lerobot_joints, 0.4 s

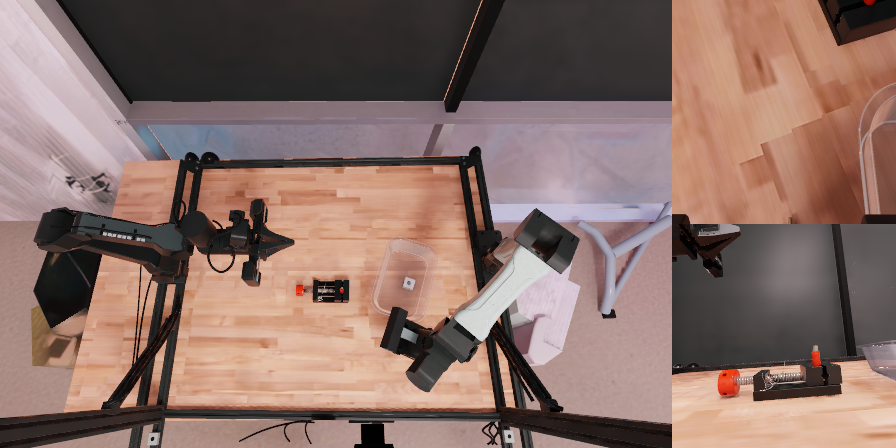R joints 47 103 66 -42 32 64, 271 210 65, 50 -24 -83, -36 -93 6, 25. Camera 447 319 1068, -1 -39 -92, -100 0 0
{"j1.pos": 47.2, "j2.pos": 103.2, "j3.pos": 66.2, "j4.pos": -42.1, "j5.pos": 31.8, "j6.pos": 64.1, "grip.pos": 33}

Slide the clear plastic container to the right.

{"j1.pos": 35.9, "j2.pos": 105.6, "j3.pos": 79.0, "j4.pos": -60.7, "j5.pos": 16.4, "j6.pos": 51.6, "grip.pos": 63}
